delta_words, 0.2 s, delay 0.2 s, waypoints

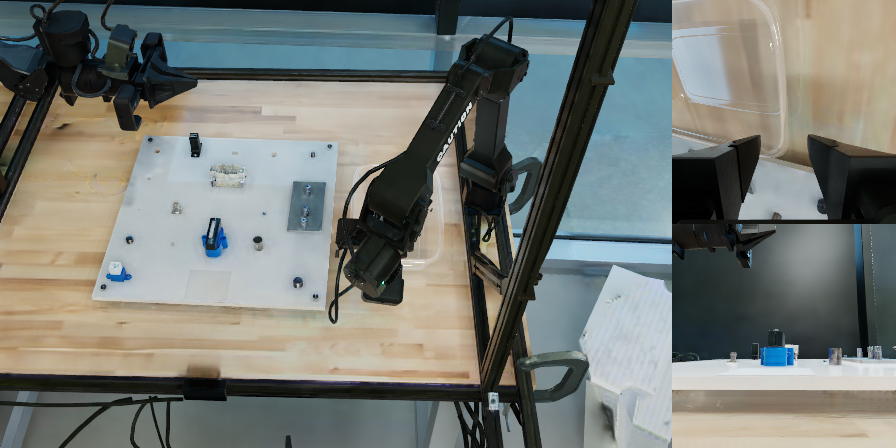R 68 932 720, -13 91 39, -11 38 -92, 38. Camera 1015, 0 76 64, 100 0 0

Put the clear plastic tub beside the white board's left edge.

R right 1 down 6 away 3 tipaway 0 open 1
